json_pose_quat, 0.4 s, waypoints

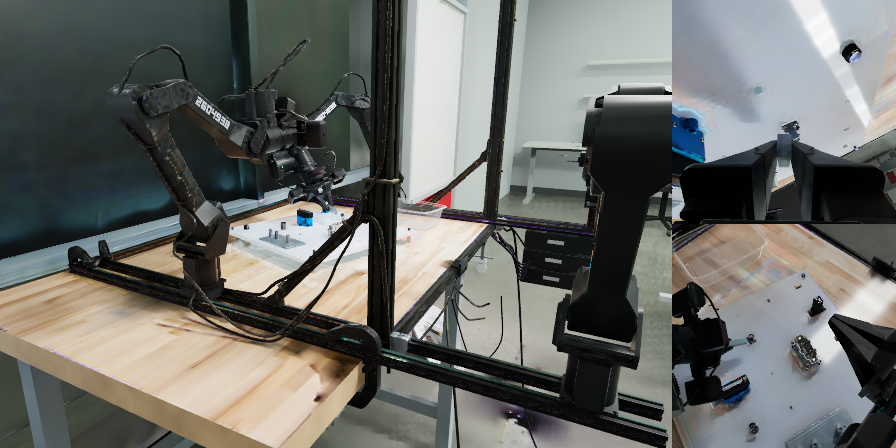R 363 -38 75, 13 63 -76, -78 54 32, 10. Camera 1508 627 375, -84 -47 -26, -49 87 0
{"arm": {"position": [0.363, -0.038, 0.075], "rotation": [0.202, -0.392, 0.853, 0.278], "gripper": 0.010}}

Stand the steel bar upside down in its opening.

{"arm": {"position": [0.361, 0.040, 0.092], "rotation": [0.088, -0.029, 0.941, 0.326], "gripper": 0.000}}
